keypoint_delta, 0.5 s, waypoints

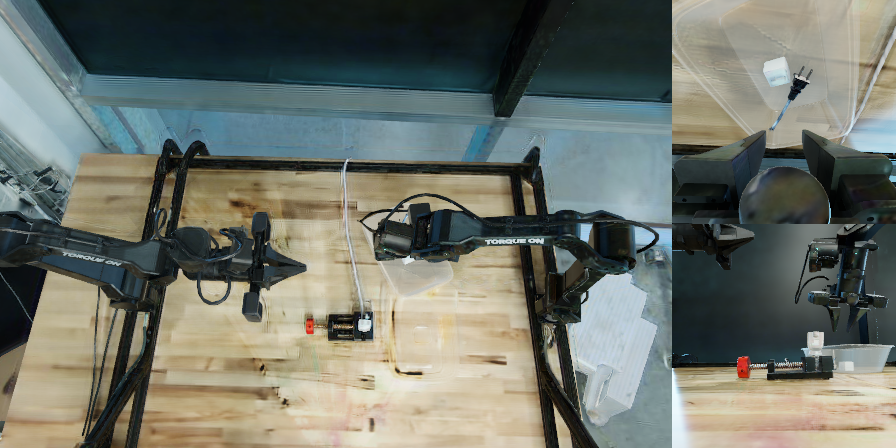R 168 968 386, -6 90 43, -99 -2 -10, 34. Camera 1082, 0 91 40, 100 0 0

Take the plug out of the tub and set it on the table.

R483522587493525369504521403
